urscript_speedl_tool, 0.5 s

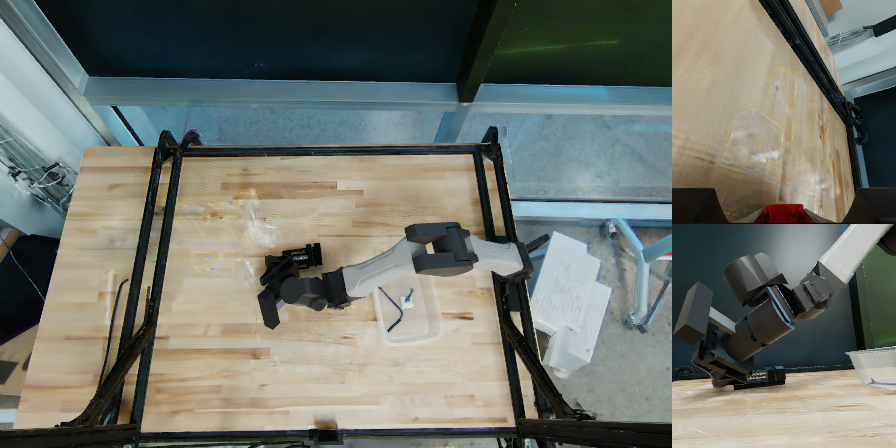R -157 1046 344, -81 40 43, -10 -82 57, 31. Camera 1072, 0 92 40, 100 0 0

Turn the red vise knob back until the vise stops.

speedl(in_tool([0.000, -0.001, 0.000, 0.00, -0.01, -0.01]), a=5)
rq_move(193)
